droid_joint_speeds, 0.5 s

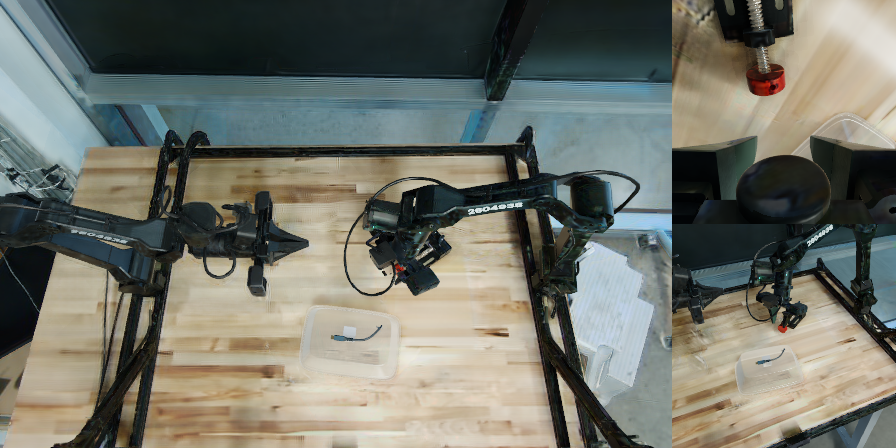R joints -9 102 70 -48 -16 -35, 359 -6 76, 22 25 -94, -49 86 12, 45. Camera 466 324 1030, 2 -43 -90, -100 0 -2

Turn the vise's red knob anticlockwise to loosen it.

[-0.27, -0.04, -0.03, -0.17, -0.08, -0.41, 0.42]
